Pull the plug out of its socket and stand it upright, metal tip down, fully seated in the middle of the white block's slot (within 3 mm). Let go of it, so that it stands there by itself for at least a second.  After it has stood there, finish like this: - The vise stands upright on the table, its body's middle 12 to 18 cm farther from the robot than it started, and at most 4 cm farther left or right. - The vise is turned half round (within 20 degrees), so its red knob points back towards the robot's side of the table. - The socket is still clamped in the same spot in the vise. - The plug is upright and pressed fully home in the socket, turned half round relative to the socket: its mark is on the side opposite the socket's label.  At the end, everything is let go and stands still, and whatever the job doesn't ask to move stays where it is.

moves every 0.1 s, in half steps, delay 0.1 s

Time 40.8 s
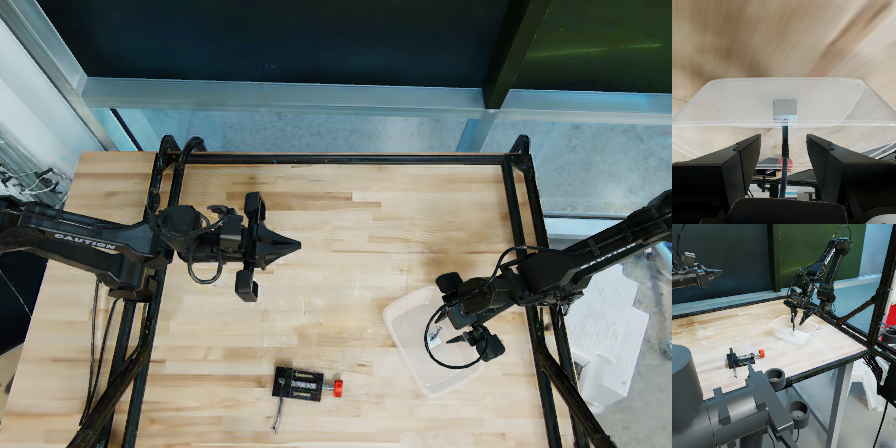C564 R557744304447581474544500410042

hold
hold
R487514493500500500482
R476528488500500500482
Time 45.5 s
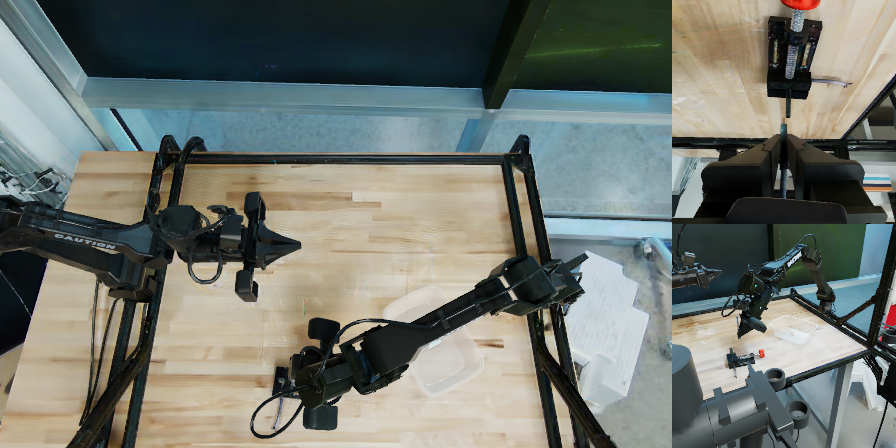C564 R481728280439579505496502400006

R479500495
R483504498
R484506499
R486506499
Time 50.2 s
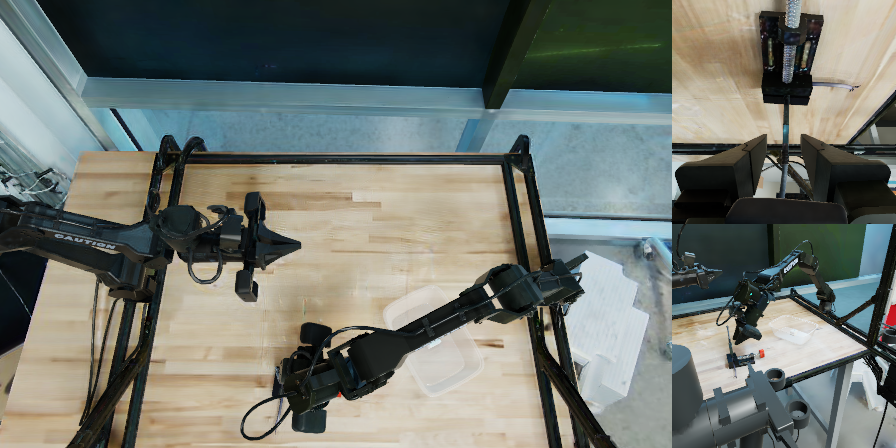C564 R481730278439579505494502400031

R537470497
R512490498
hold
hold
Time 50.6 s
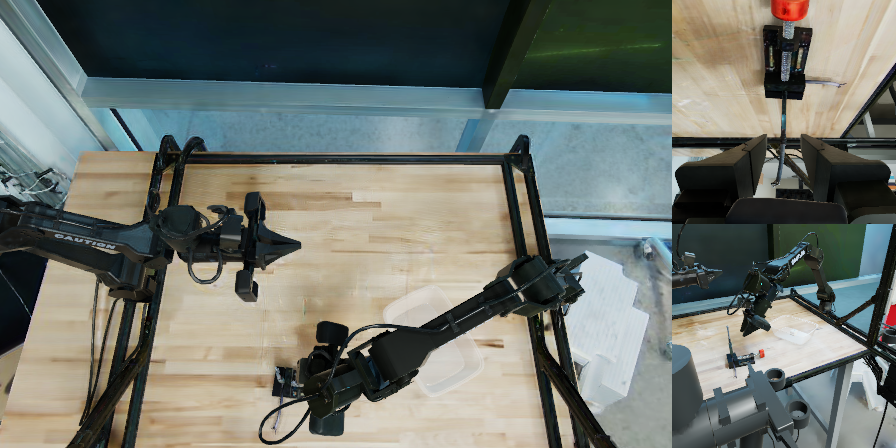C564 R486726278439579505494502400031

hold
hold
hold
hold
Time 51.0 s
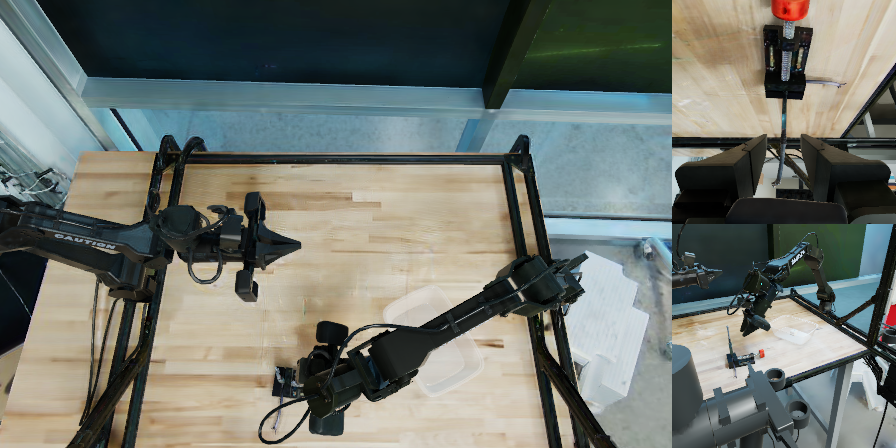C564 R486726278439579505494502400031

hold
hold
hold
hold
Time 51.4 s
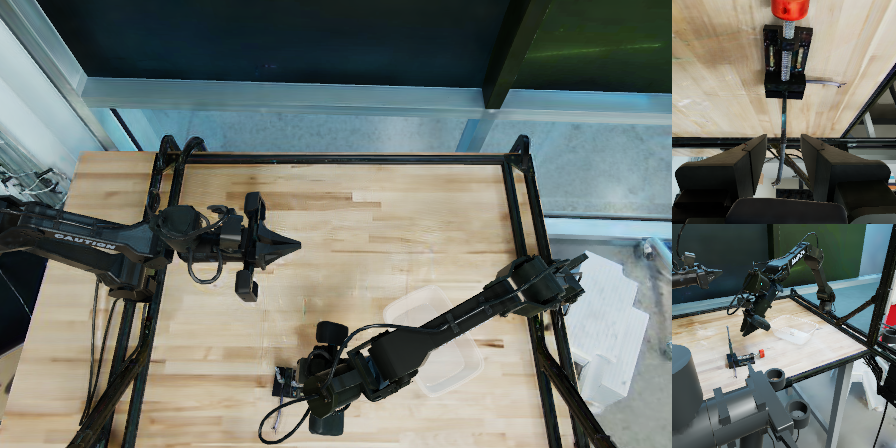C564 R486726278439579505494502400031

hold
hold
hold
hold
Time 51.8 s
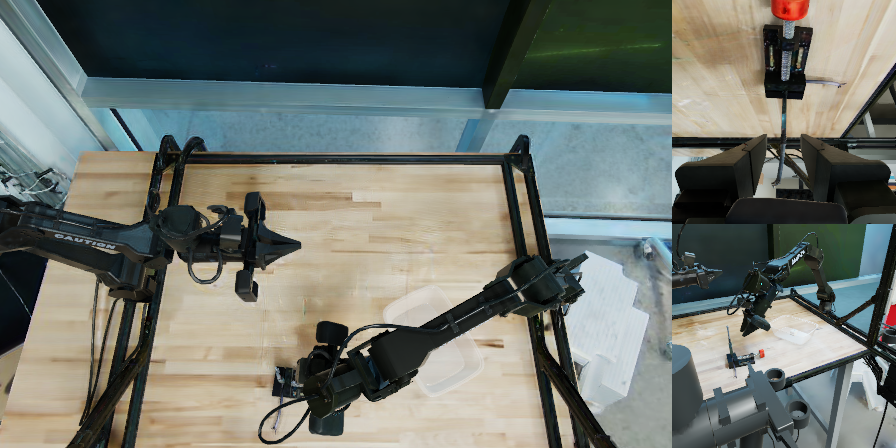C564 R486726278439579505494502400031

done
